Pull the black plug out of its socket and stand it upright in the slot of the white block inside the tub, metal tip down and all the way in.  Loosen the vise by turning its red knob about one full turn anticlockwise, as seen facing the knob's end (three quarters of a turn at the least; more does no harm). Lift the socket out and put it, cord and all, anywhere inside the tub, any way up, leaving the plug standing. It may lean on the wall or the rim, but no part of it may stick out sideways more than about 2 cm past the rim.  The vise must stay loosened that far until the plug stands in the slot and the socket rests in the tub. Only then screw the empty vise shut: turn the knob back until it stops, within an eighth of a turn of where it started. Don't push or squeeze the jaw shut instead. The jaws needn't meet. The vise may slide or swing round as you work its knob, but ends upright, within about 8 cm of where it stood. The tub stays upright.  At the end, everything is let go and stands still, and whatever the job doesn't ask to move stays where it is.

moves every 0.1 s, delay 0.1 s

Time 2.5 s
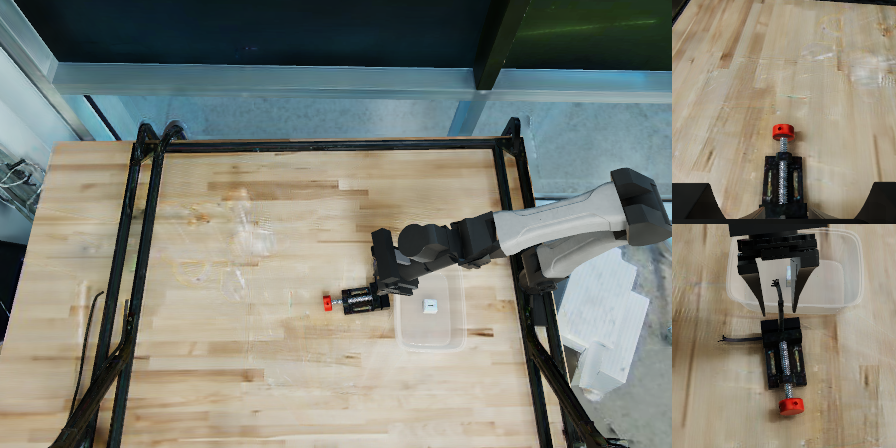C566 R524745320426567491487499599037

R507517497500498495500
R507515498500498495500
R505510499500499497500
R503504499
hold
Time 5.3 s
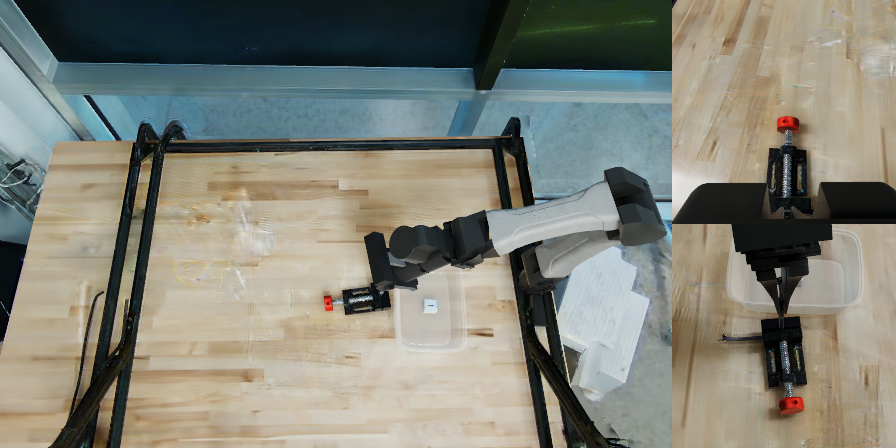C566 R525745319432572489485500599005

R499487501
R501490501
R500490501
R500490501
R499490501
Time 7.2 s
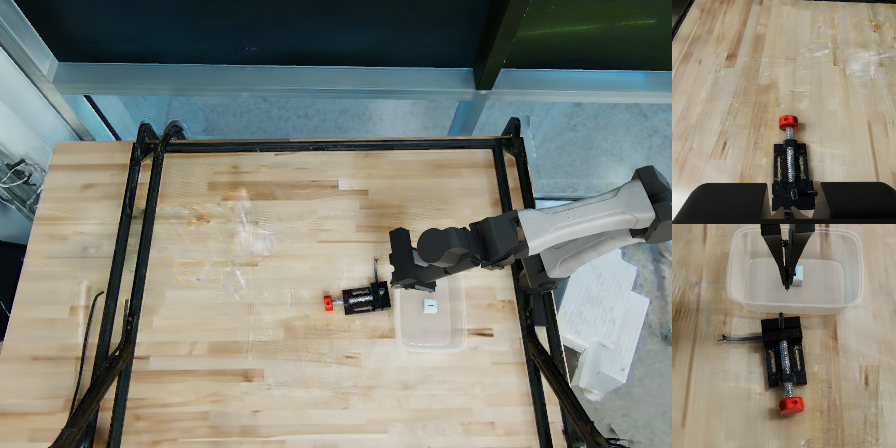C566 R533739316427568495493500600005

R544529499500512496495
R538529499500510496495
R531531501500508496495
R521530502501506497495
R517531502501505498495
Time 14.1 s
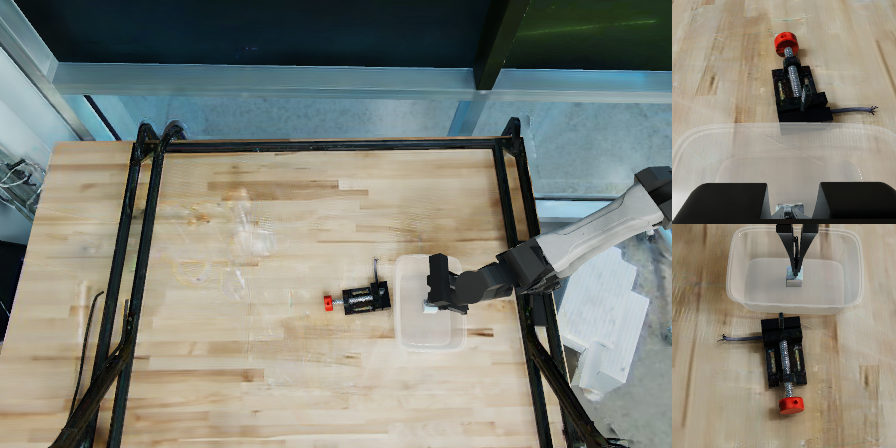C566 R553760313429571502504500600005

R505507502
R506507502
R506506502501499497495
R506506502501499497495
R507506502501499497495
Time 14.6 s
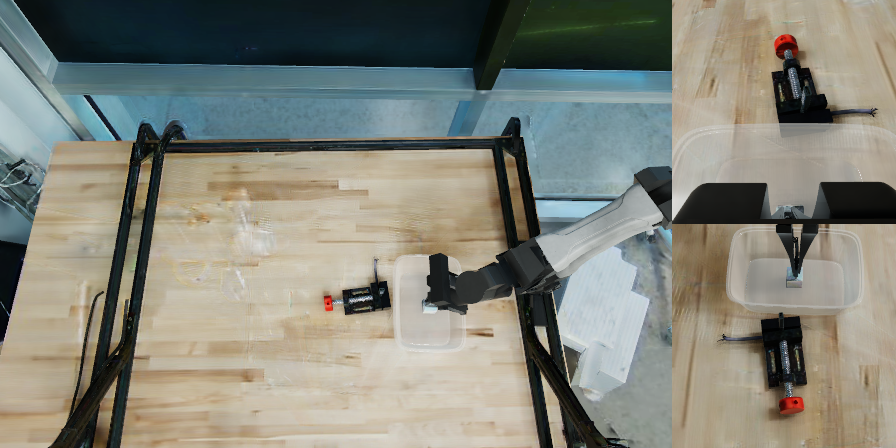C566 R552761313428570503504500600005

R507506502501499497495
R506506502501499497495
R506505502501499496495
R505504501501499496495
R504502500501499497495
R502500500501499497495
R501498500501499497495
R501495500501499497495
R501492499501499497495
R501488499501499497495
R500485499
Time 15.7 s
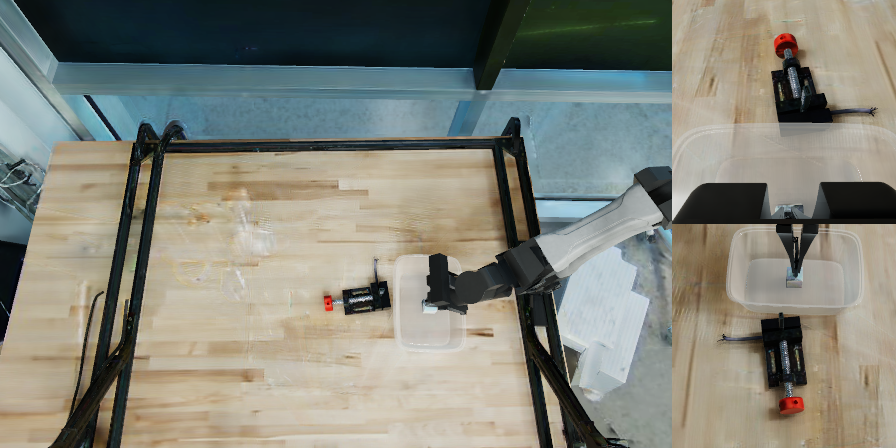C566 R553760313429571503504500600005

R499482499
R498483498
R498485498
R497488498498499503495
R496490497498499504495
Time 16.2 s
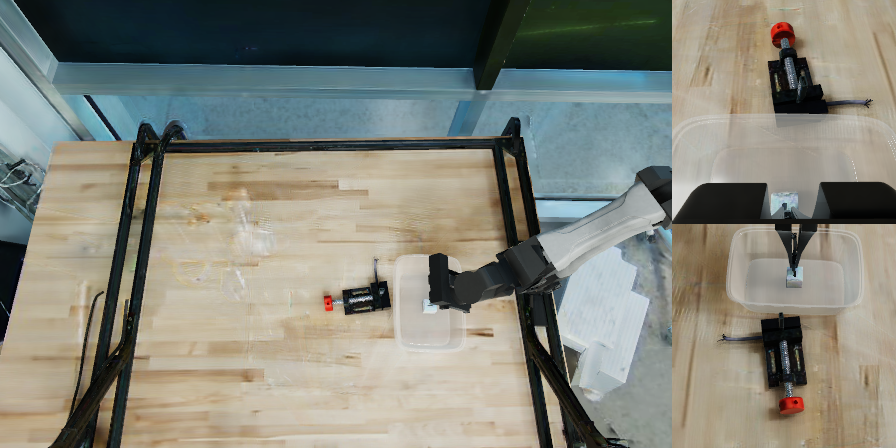C566 R555760314433574504504498600005

R495491497498499504495
R495492497498499503495
R495492497498499503495
R495492497498499504495
R495492497498499503495
R495492497498499503495
R495492497498499503495
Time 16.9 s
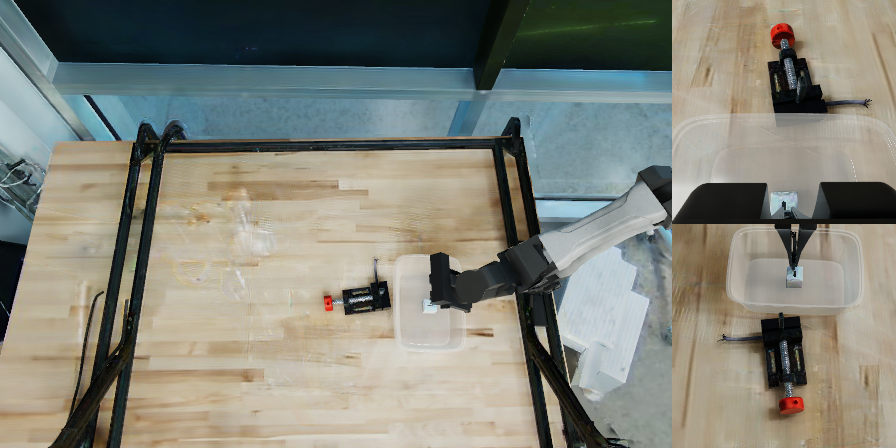C566 R555760314432573504504498600005

R495492496499498503495
R495493497499499503495
R496495498
R496495499
R497496499
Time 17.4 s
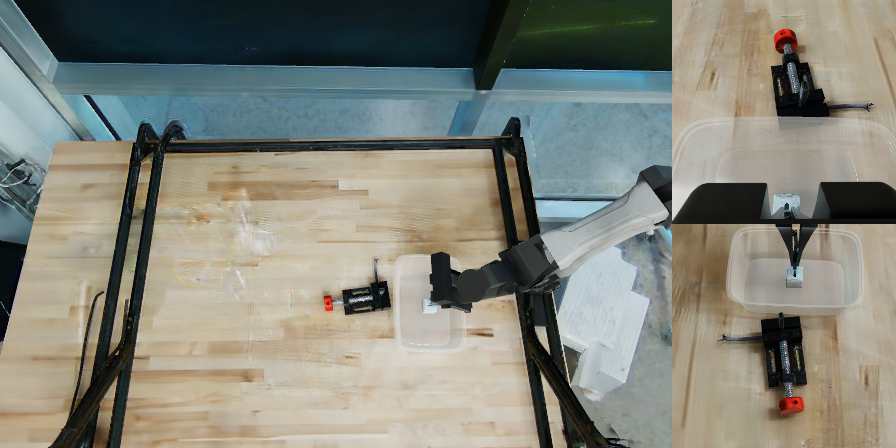C566 R554759313431572503503499600005

R498497499
R498497499
R498497499
R499498500
hold
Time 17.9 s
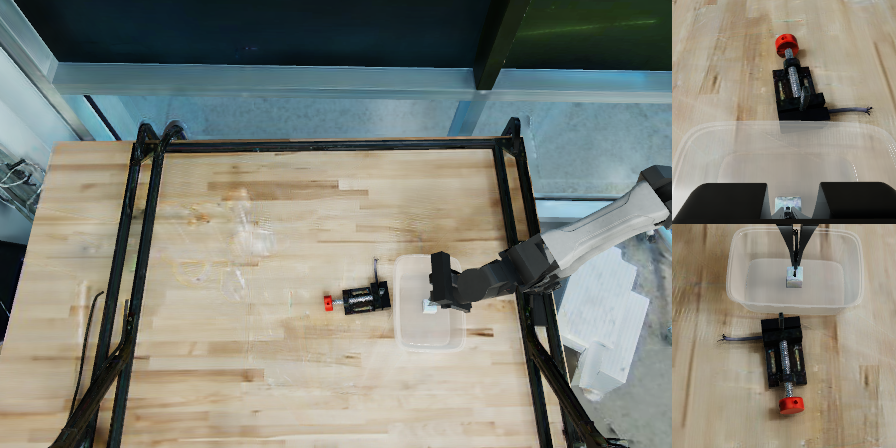C566 R554758313430572502503500600005

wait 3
R500501500
R500502500
R500503500
R500504500
R501506500
R501508500
R502509501
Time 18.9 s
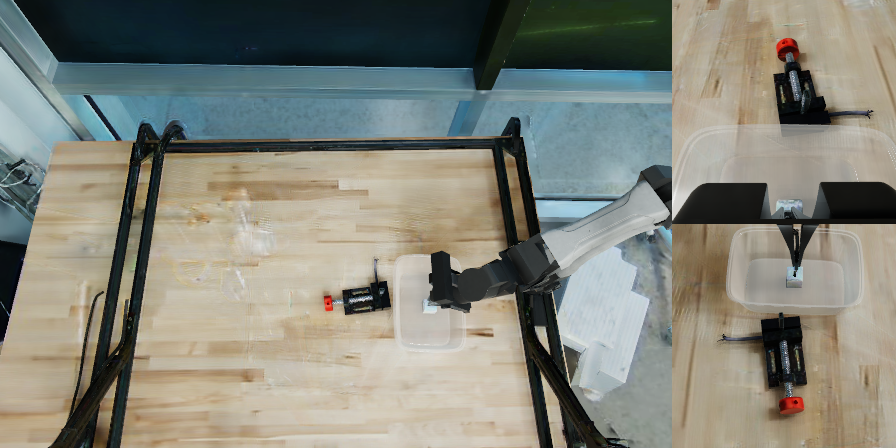C566 R553757313429571502503500600005

R503510501
R505512502
R506512502502500497495
R506513502502500497495
R507513503502500496495
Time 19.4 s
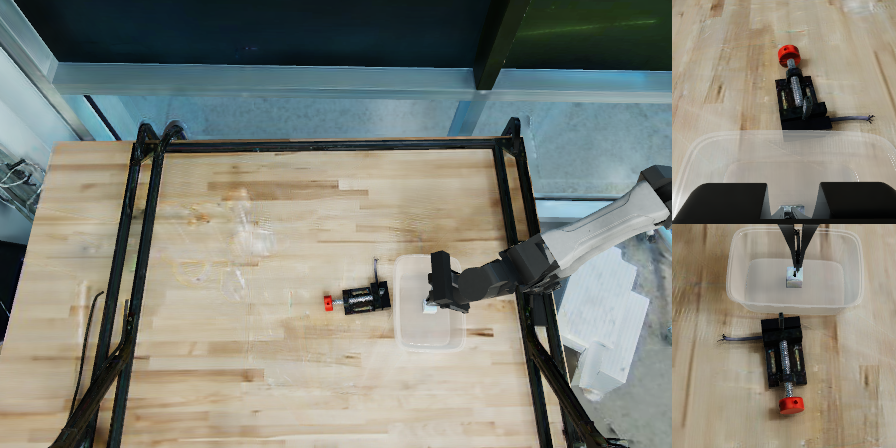C566 R552756312428569501503501600005

R507513503502501496495
R506511503502501497495
R504507502
R502503502
hold
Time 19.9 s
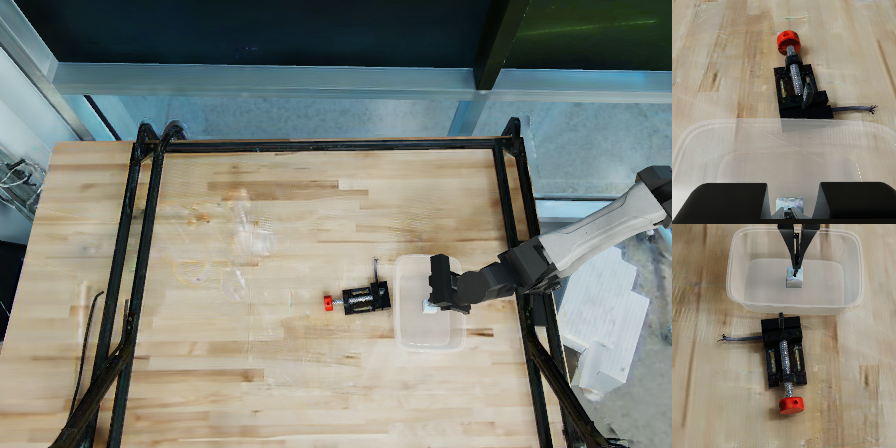C566 R554760313430571502502499600005

hold
hold
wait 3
R499500500
R499501500
R499502501
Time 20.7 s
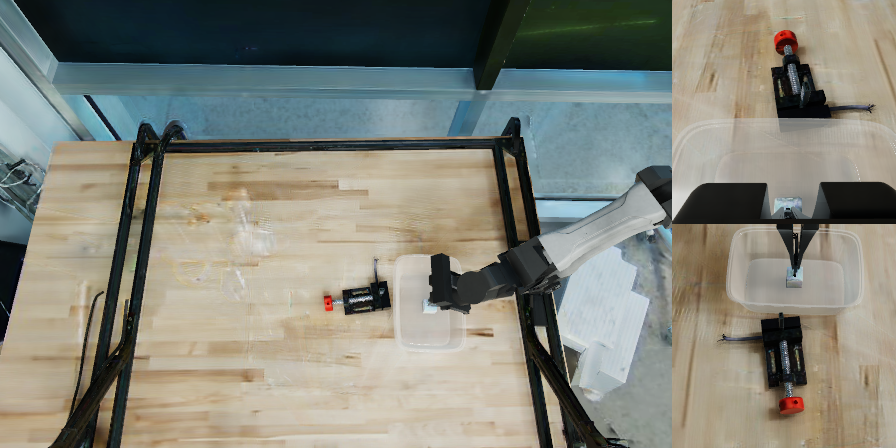C566 R554760313430571503503499600005

R500503501
R500504501
R500504500
R499504500
R499504500
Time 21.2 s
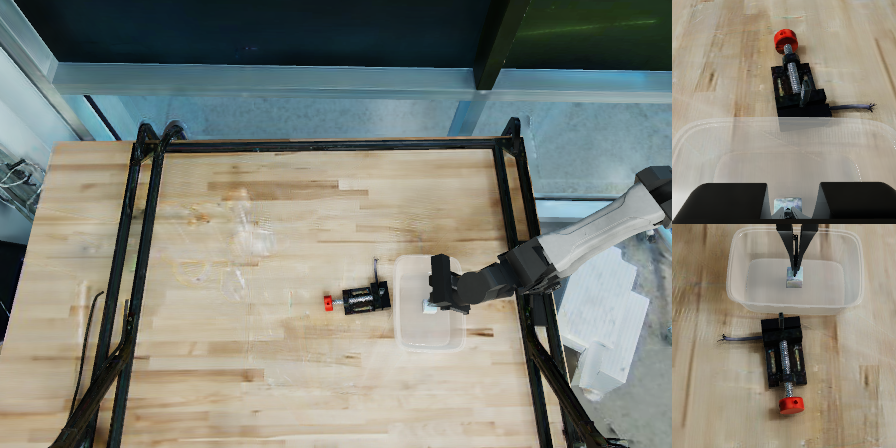C566 R554761313429571503503499600005

R500504501
R500503500
R500503500
hold
hold
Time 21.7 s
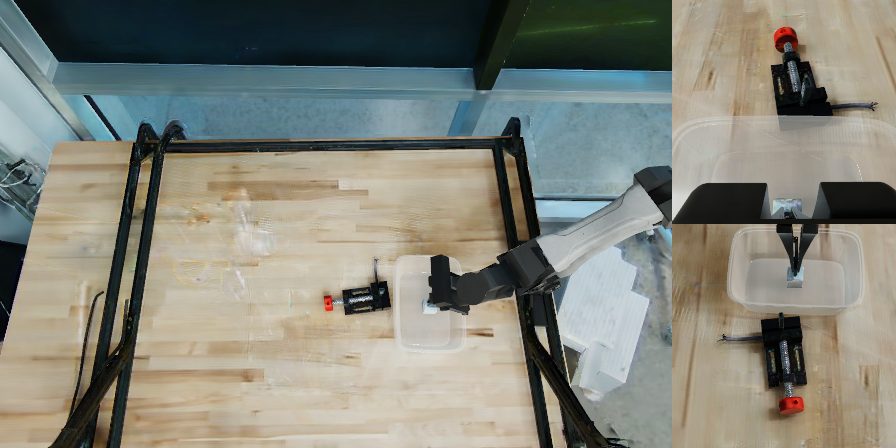C566 R554762313429571503503499600005

hold
hold
hold
hold
hold
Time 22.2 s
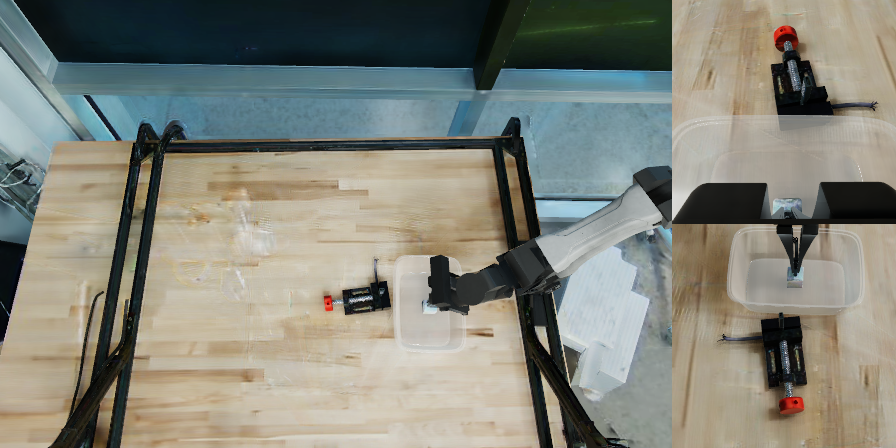C566 R554762313430571503503499600005

hold
R500501500
R500502500
R500502500500500500540
R501502500500500499540
R501502500500500499540
R501501500500500499521
hold
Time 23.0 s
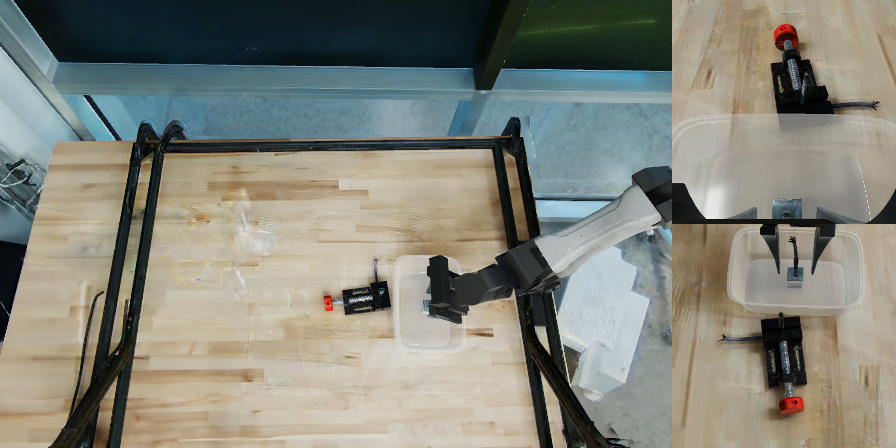C566 R554763313430571503503499600051

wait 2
R501499500
R500497500
R501495500
R502493501
R504483502501500498500
R506473502501500498500
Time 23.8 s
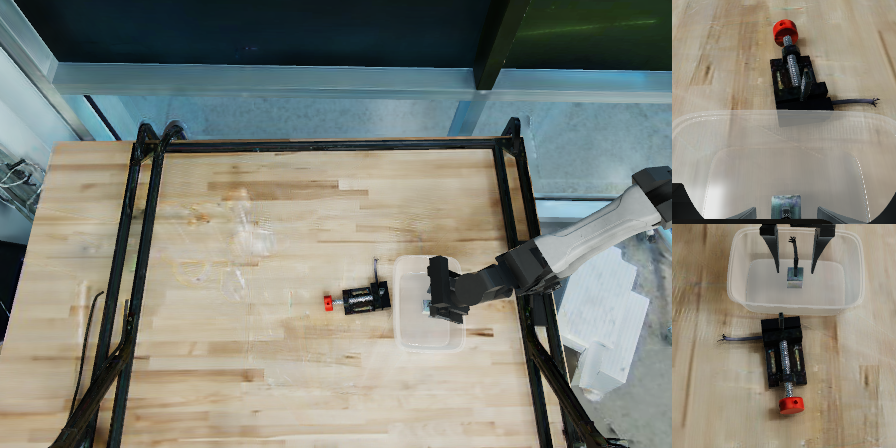C566 R555763314432573504503498600052

R503455501
R503444501501500499500
R493443500503499501500
R485446500504498502500
R475466502508497502500
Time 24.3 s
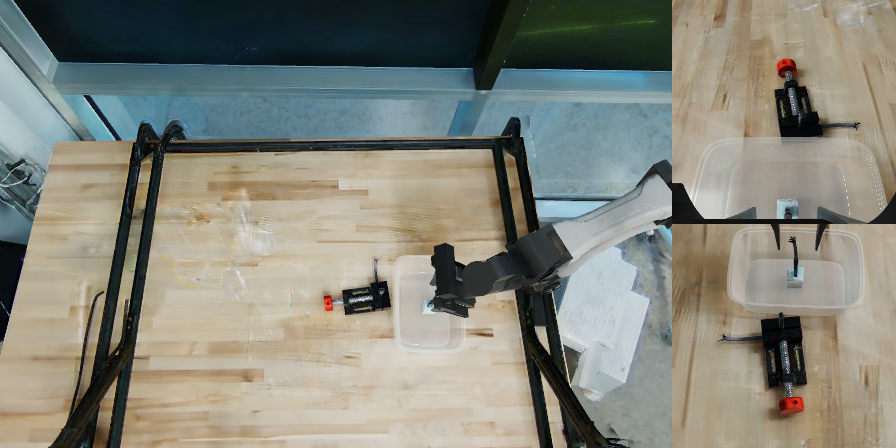C566 R552744313429570502503499600052

R467482503511497501500
R466492504511497501500
R459495504512497503500
R452491503511497506500
R446490502511496508500
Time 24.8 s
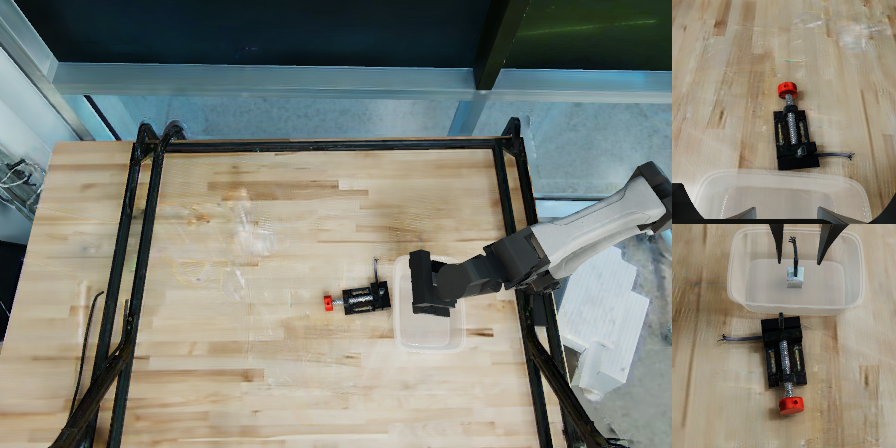C566 R541742313432573507498488599052

R444491502512496508500
R444492502512496508500
R444492502512496508500
R445493502512497508500
R445494502512497509500
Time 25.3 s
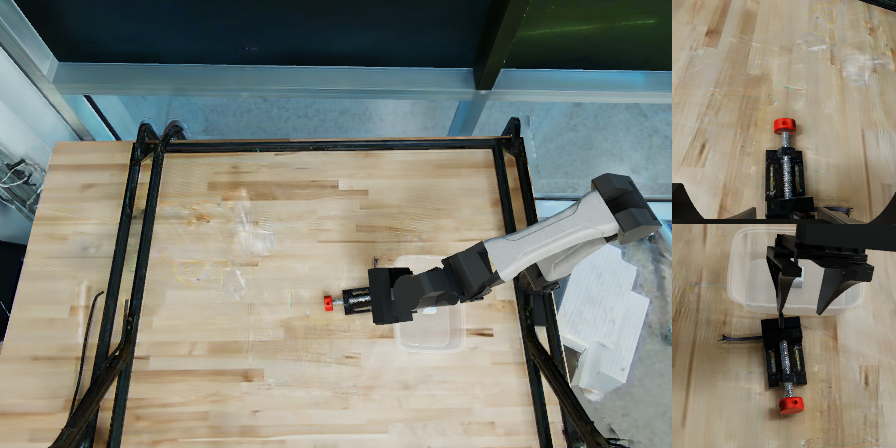C566 R523745313431571512491475596052

R447495501512497509500
R451503501512497508500
R454510501512497508500
R460511501512498508500
R467514502513498508500
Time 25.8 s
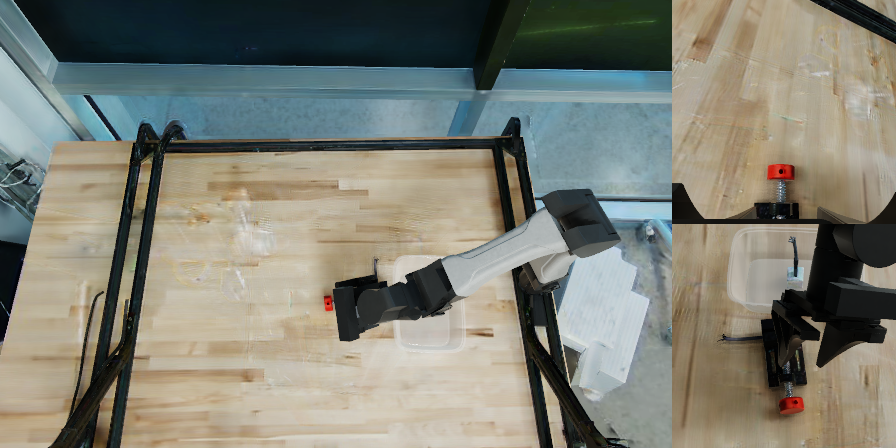C566 R506754313428567518486461591052

R472510501513499508500
R475507501512500508500
R480504500510500507500
R484503499510500507490
R487501499510500506490
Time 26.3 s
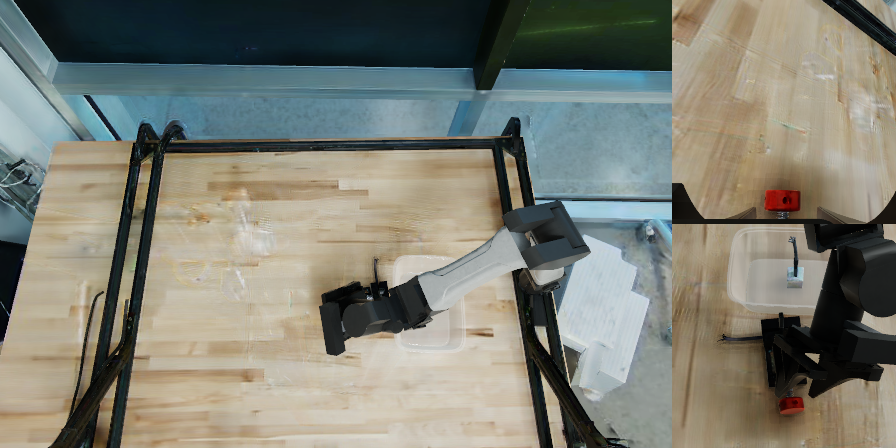C566 R501761315427563525485450585050

R490501499510500506494
R493503500510500504505
R495501501508501503500
R498503502507501502500
R499505502507501502500
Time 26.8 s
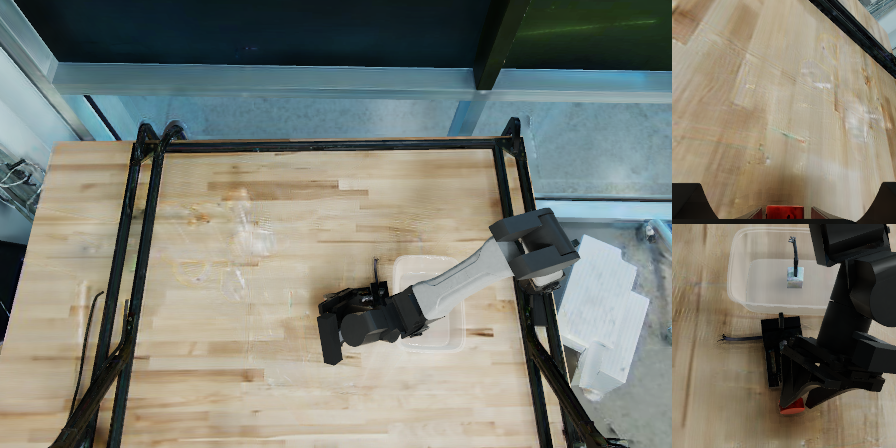C566 R498763315424558529486442580042

R499505501506500502500
R501506501505500501500
R501505502504500501500
R500503502503501501500
R500502501
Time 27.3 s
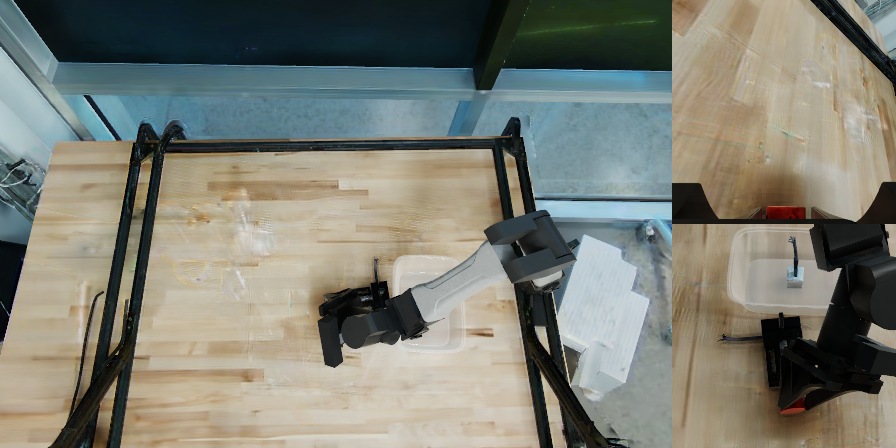C566 R498764315423556531486439578042

R500502501
R500502501
R500502501
R500502501
hold
hold
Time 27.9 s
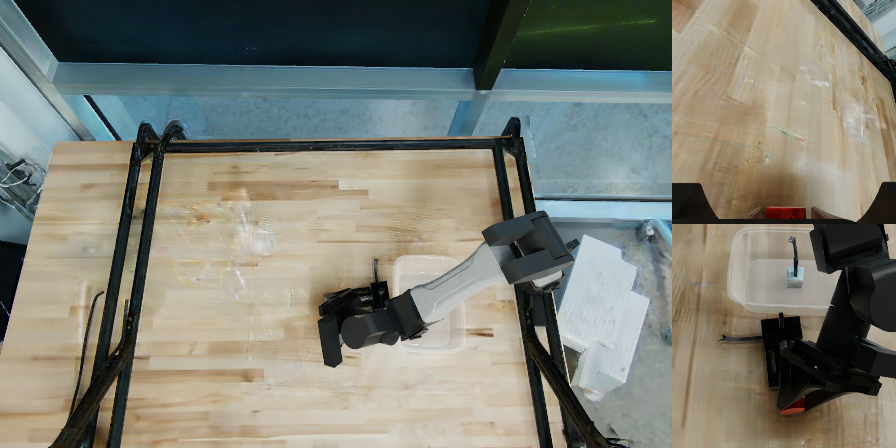C566 R498765316424556532487438577042

hold
hold
hold
hold
hold
R501501500500500500476
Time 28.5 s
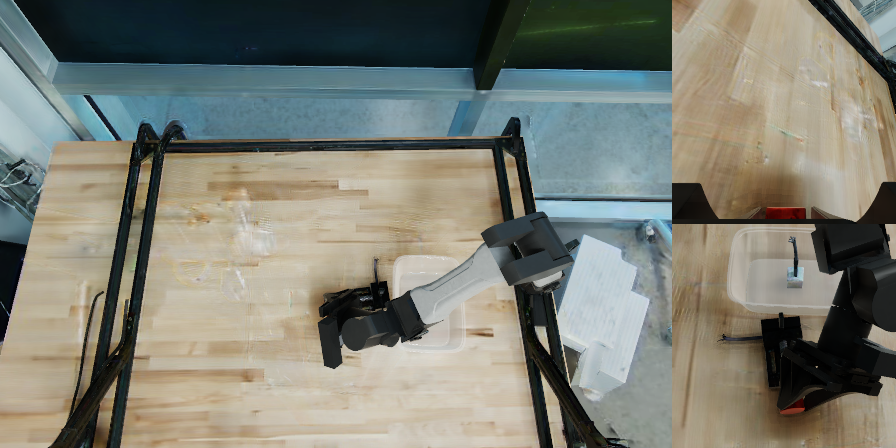C566 R498765316423555533488437577042

R501500500500500500476
R500500500500500500486
R500499500500500500487
R500499500500500500487
hold
R500499499499500500490
R500500499497500499490
R501500498493499498490
R501500497489499497490
R501500494482498496490
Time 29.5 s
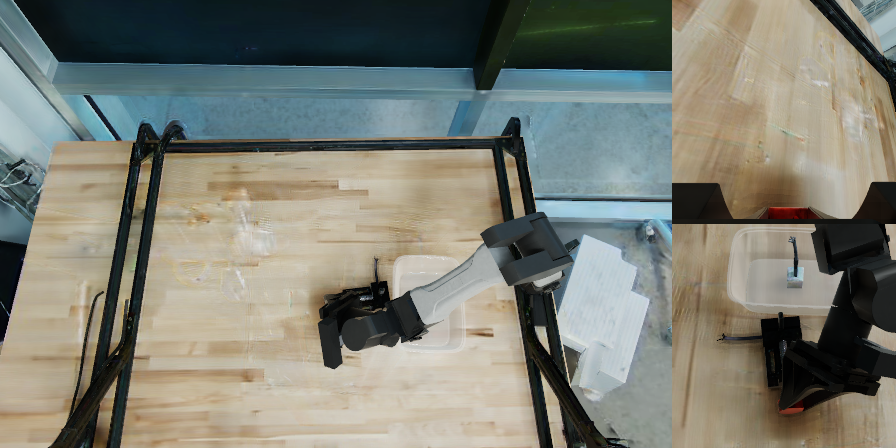C566 R498765316423555533488437577032

R502499493476498495490
R502499492471498494490
R502499492469498493490
R501499492468497493490
R502499491467497492490
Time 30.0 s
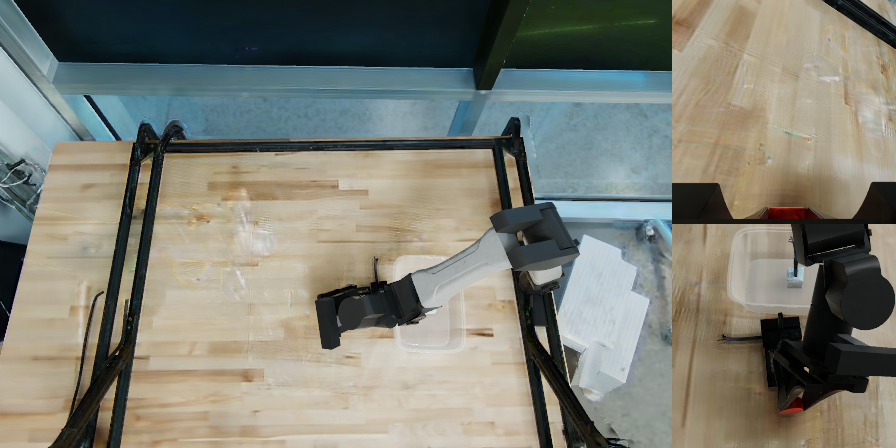C566 R498765316425564518487458590032

R503499490467497492490
R504499490467496491490
R505499489468496491490
R506499489468496491490
R507499489468497492490
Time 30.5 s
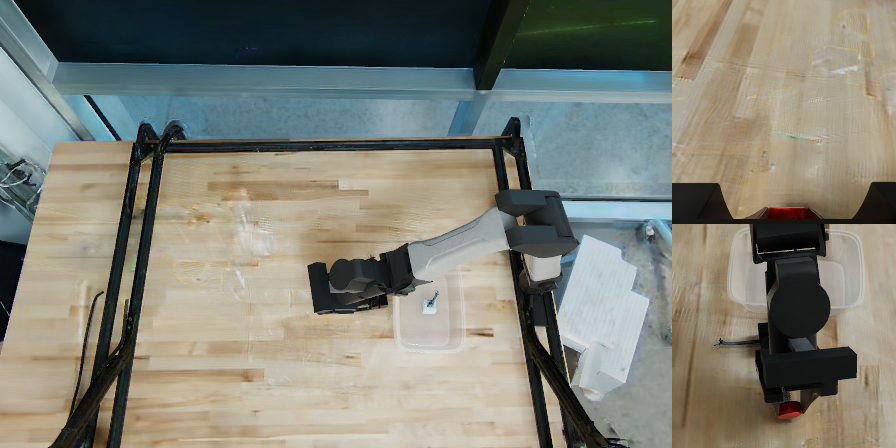C566 R496765316428569493485493599032

R507499490468497492490
R505499490468497492490
R504498490468496492490
R503498490468496492490
R503497490468496492490
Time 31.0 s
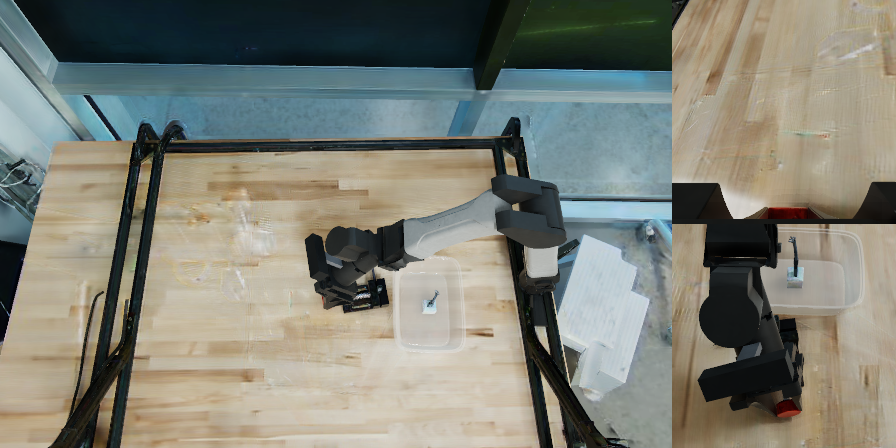C566 R497765316432566469485529595032

R503497491468497493490
R503497491468497493490
R502496492468497493490
R502496492468496493490
R502496493469496494490
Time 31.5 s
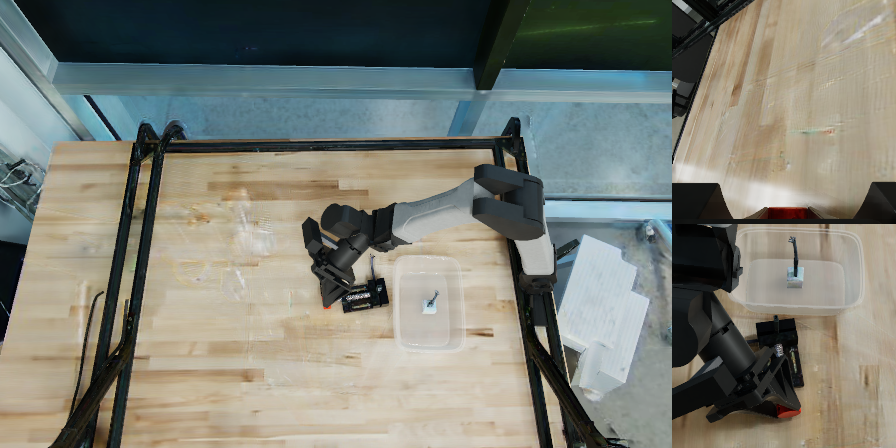C566 R497766316436555447487561578032

R502496494470497494490
R502497495474497494490
R502498496477498494490
R502498497484498495514
R502499499489499496511
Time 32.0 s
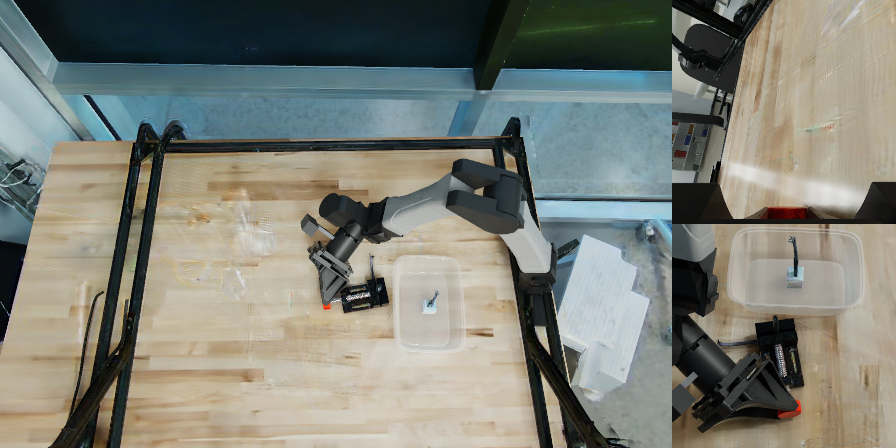C566 R497766316438539432490582556032

R503499500497498497510
R502502502503498497500
R502501504510497498505
R502499506516497500505
R501497507522498502508
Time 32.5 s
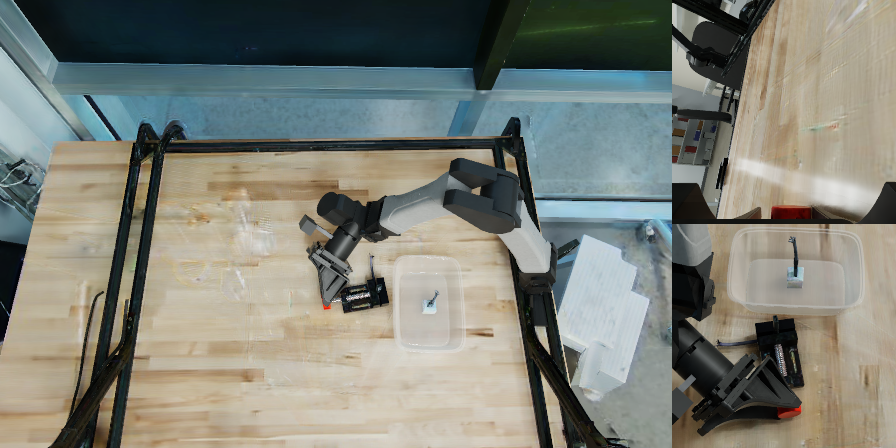C566 R497765315441538429488583555044

R500495509526500503506
R499493511529501504507
R498492514530503505500
R497491514531503506500
R497490512531503507500
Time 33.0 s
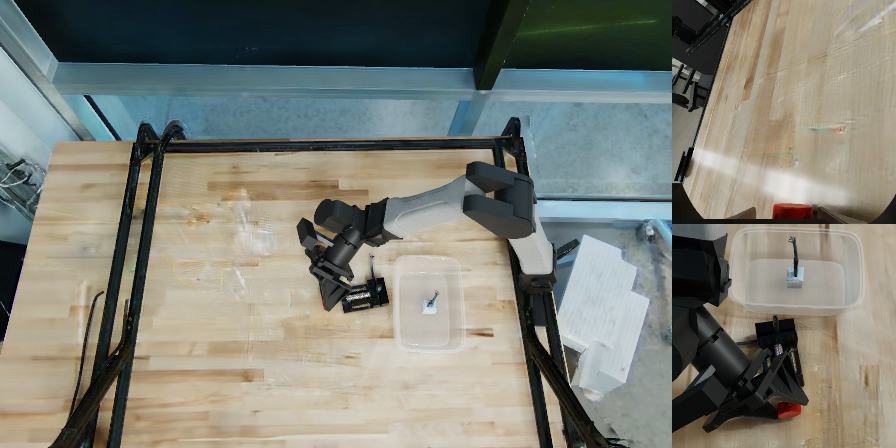C566 R497765316440557444483560579052

R499489508530502507500
R501489505529502507500
R502491505529502507500
R502492507529503507500
R502491507529503507500
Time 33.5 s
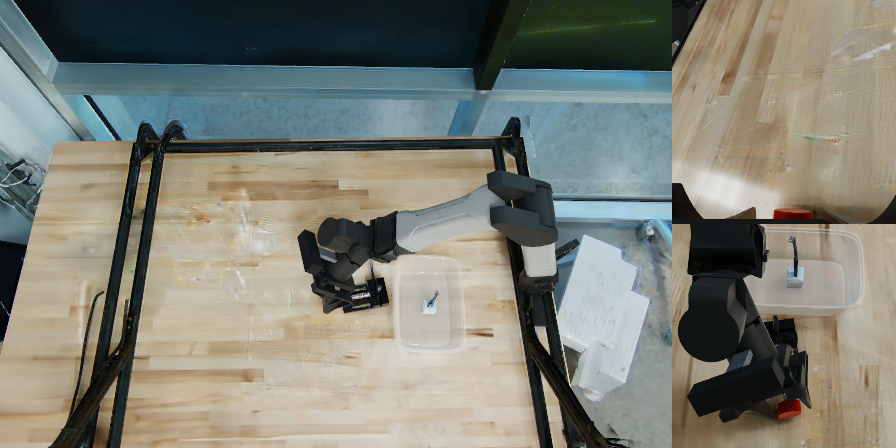C566 R496764315436568464479530593052

R500489508528503508500
R499486508528503508500
R497485508528503509500
R496484508529503510500
R496485508528503510500
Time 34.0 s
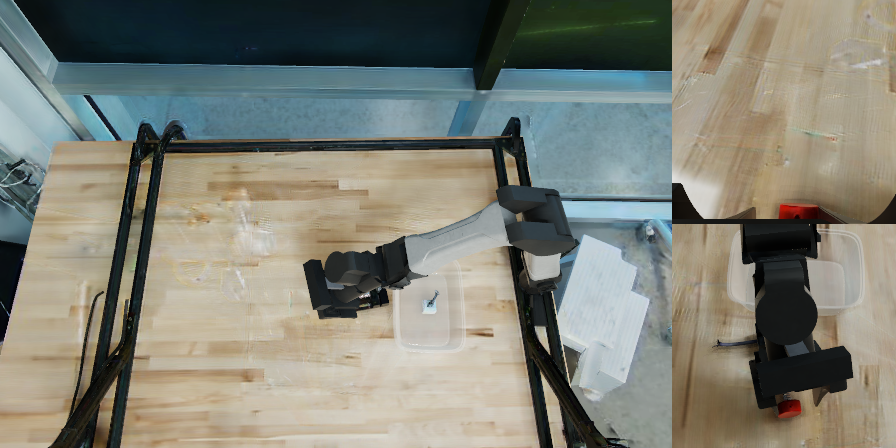C566 R498765314433573488477496597052

R496484507528503511500
R496484507527502511500
R495486507527502511500
R495488507527502511500
R495493508525502510489
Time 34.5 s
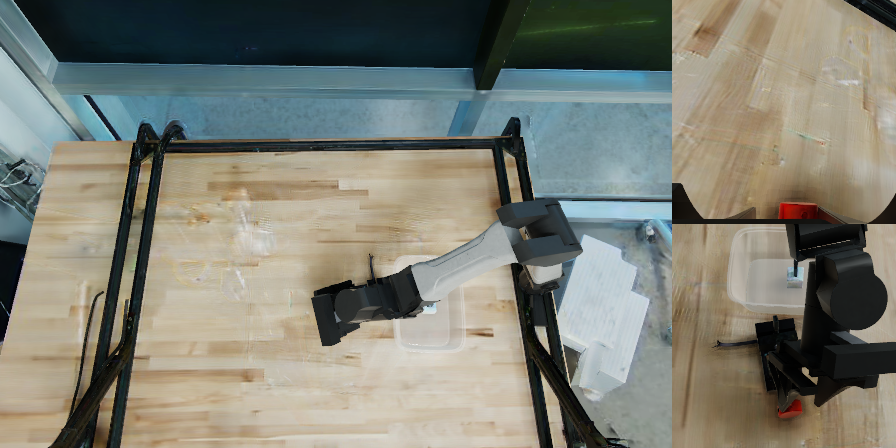C566 R498763313426567511478461589052

R496500508523502508489
R498503509516503505494
R498504510512502503506
R498503509508502503500
R497501506505501503500
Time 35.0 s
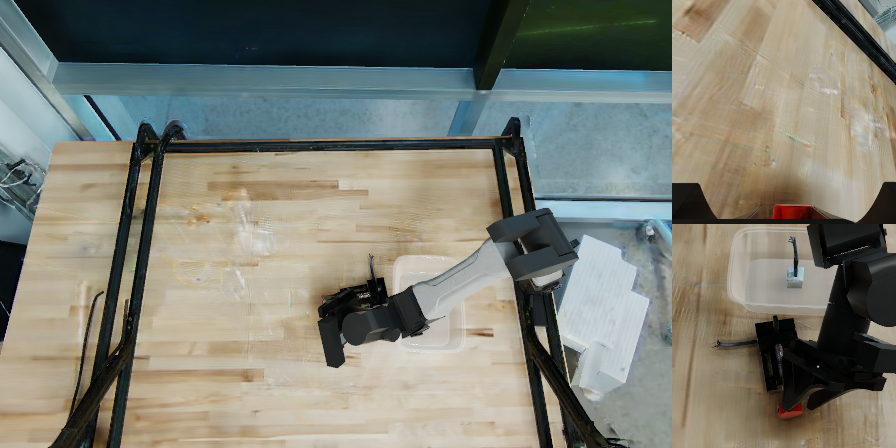C566 R497764314422557526482439577043

R499503504503500501500
R499504503
R499503502
R500504502
R501504502
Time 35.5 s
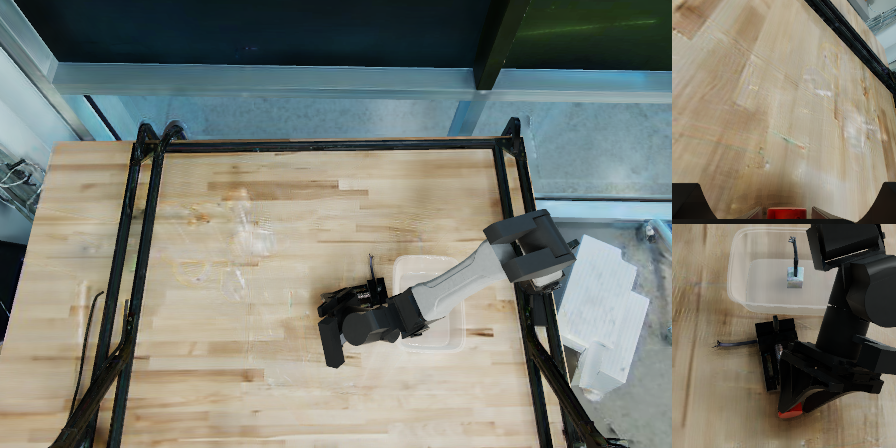C566 R497764315421555528483437576043

R501504502
R501504502
R501504502
R501504502
R500502502
hold
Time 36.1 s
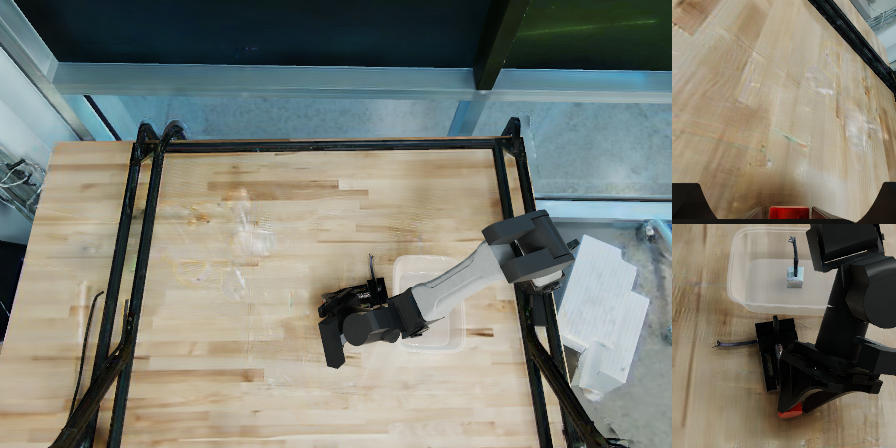C566 R497765315422556528482437576043

hold
hold
R499499499500500500475
R500499499500500500475
R500500499499500500486
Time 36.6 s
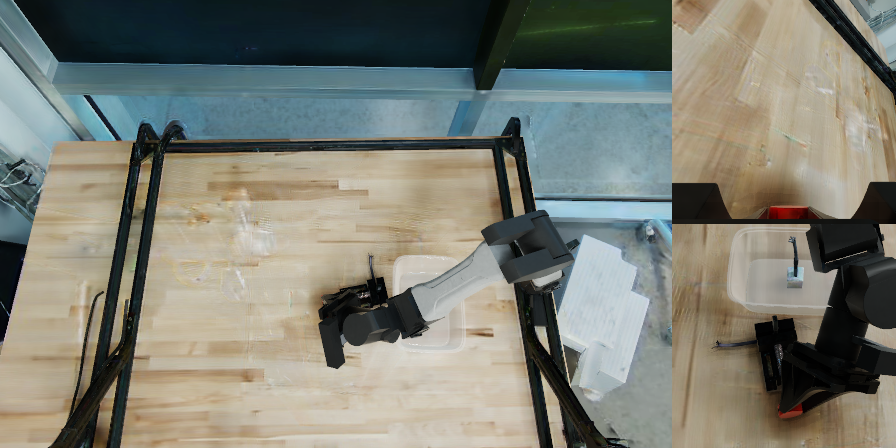C566 R497765315422555528482437575032

R500499500499500500487
R500499500499500500487
hold
R500500498
R500500498497500499490
R500500497493500498490
R501500496489499497490
R501499496483500495490
R502499495477499493490
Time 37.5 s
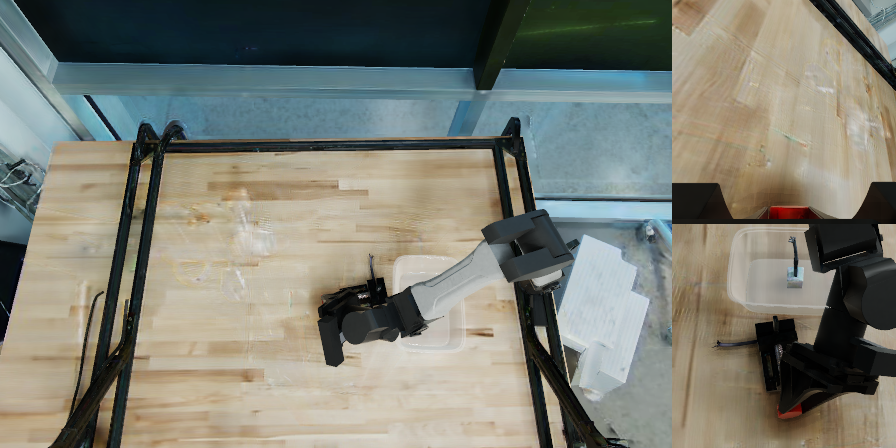C566 R497765316422557526483441579032

R502499494473498492490
R503498494471498492490
R504499493471497492490
R504499492471497492490
R505499492471497491490
